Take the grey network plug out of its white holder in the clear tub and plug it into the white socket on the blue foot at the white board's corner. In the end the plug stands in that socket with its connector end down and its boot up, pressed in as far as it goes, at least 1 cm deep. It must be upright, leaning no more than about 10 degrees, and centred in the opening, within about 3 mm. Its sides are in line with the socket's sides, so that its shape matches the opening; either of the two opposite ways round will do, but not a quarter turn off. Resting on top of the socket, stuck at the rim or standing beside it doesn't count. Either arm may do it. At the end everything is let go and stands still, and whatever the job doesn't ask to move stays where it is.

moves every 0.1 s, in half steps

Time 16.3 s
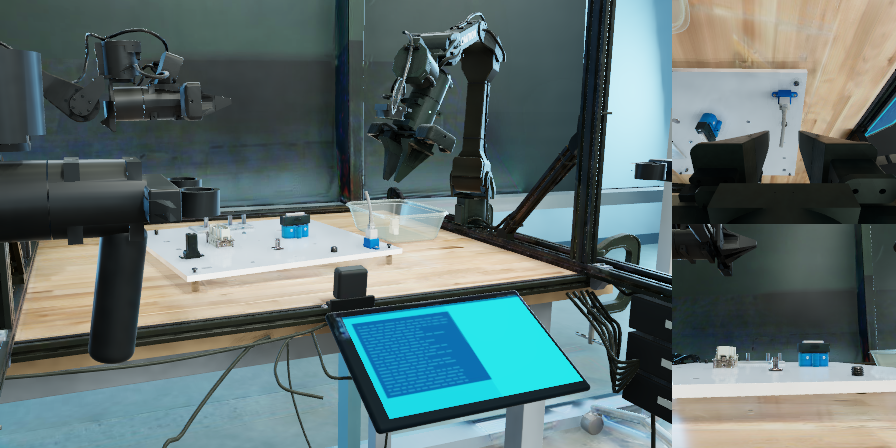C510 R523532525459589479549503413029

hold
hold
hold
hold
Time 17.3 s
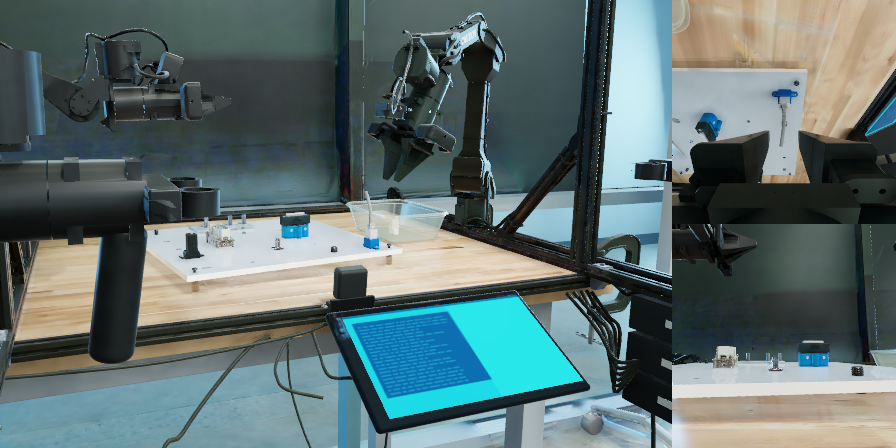C510 R523532525459589479549502413029

done
